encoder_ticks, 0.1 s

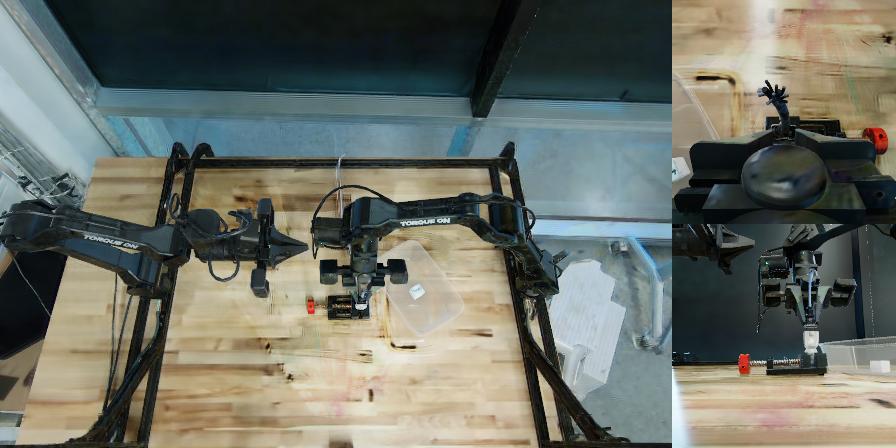R joints -5 125 105 -72 -29 84, 419 50 102, 0 50 -87, 100 1 0, 19. Camera 484 327 1049, -1 -44 -90, -100 0 1
1991,3475,3240,1227,1713,3001,19

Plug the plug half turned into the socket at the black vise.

1991,3476,3229,1241,1712,3000,0
